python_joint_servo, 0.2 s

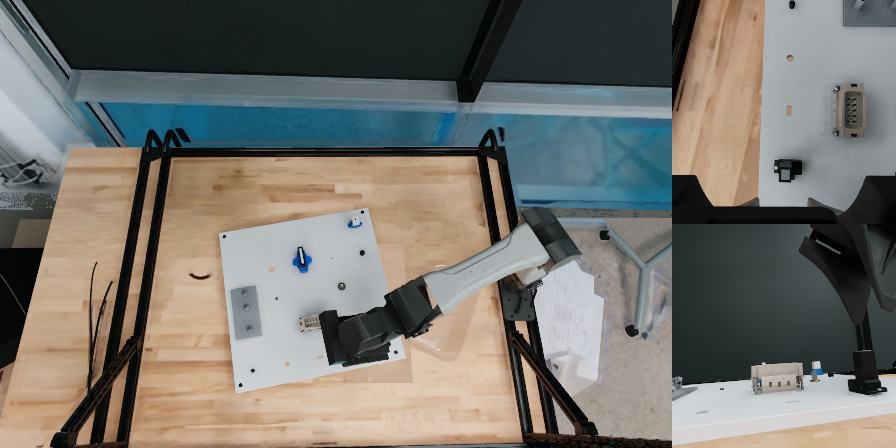R joints 24 107 87 -44 4 11, 379 168 115, 42 12 -90, 22 -98 -3, 43. Camera 462 314 1072, -2 -40 -92, -100 1 2
arm.servo_j([0.424, 1.865, 1.518, -0.772, 0.068, 0.195])
arm.gripper.move(0.043)

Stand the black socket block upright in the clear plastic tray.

arm.servo_j([0.419, 1.902, 1.540, -0.779, 0.067, 0.199])
